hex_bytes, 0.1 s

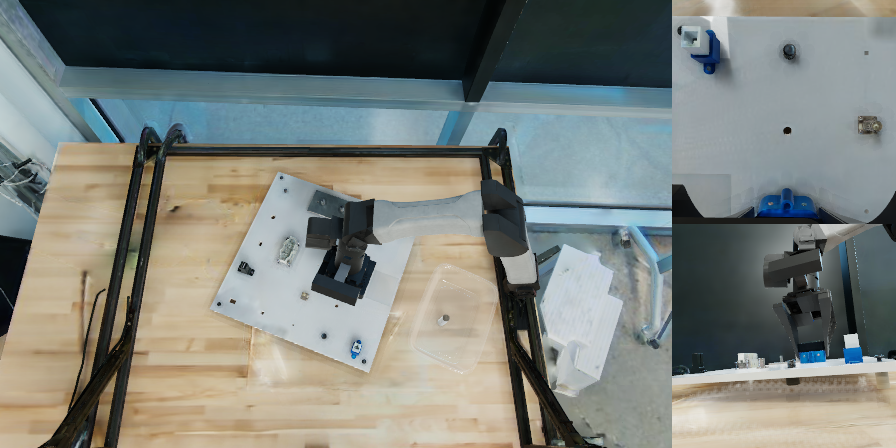R 52 1006 311, -10 94 -33, -93 3 36, 53. Camera 1067, 2 92 40, 100 -2 0

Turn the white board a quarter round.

8058038047FD8137F6000
